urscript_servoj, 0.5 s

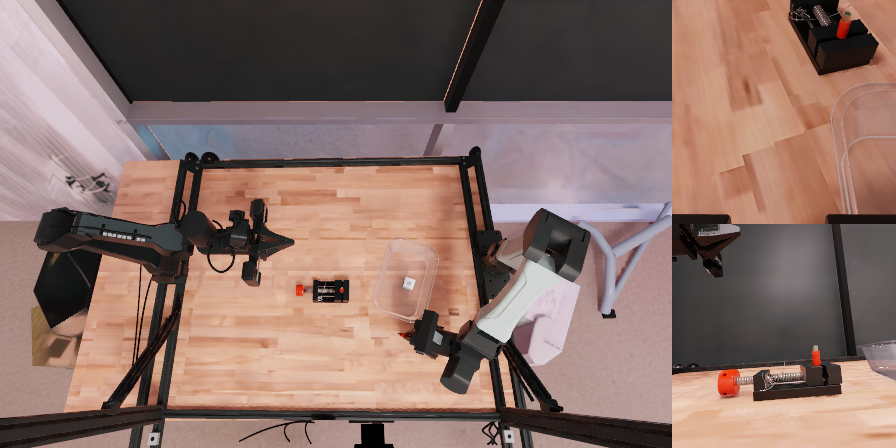R joints 57 100 48 -23 52 69, 254 196 41, 75 -29 -59, -34 -94 4, 8. Camera 447 319 1068, -1 -39 -92, -100 0 0
servoj([1.0035, 1.7503, 0.8360, -0.4012, 0.9117, 1.2056])
rq_move(226)

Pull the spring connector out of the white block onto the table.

servoj([1.0135, 1.8360, 0.7970, -0.2358, 0.9464, 1.2096])
rq_move(255)
